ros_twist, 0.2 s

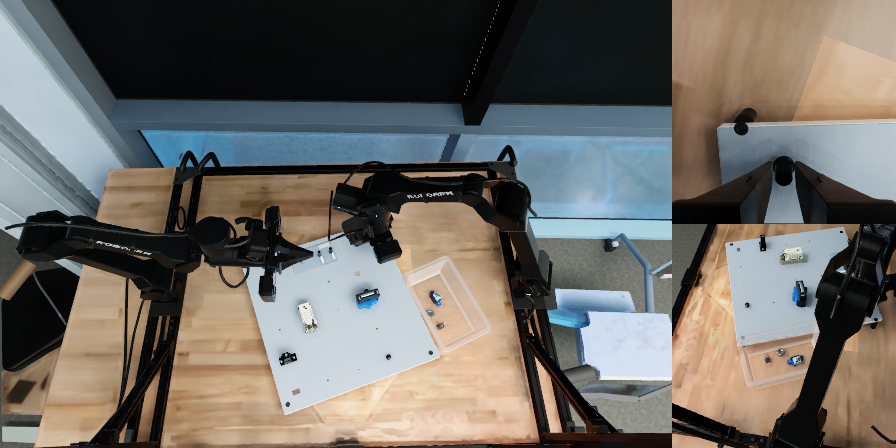R 377 -125 52, -2 -1 -100, -32 95 -1, 15. Camera 482 327 1047, 0 -44 -90, -100 1 0

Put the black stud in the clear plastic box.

twist: {linear: {x: 0.008, y: -0.002, z: 0.100}, angular: {x: 0.00, y: 0.00, z: 0.00}}
gripper: {position: 0.002}
